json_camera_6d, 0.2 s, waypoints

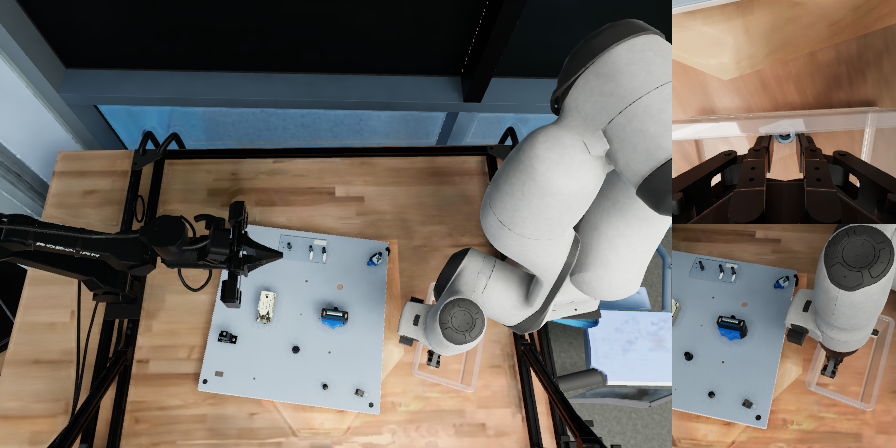R 217 247 1031, 8 31 95, 30 -92 27, 21. Camera 1070, 1 -40 -92
{"arm": {"position": [0.217, 0.247, 1.031], "rotation": [-0.951, -0.261, 0.166, 0.298, -0.916, 0.270], "gripper": 0.021}}

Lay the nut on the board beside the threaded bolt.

{"arm": {"position": [0.216, 0.234, 1.000], "rotation": [-0.953, -0.253, 0.165, 0.290, -0.921, 0.260], "gripper": 0.000}}
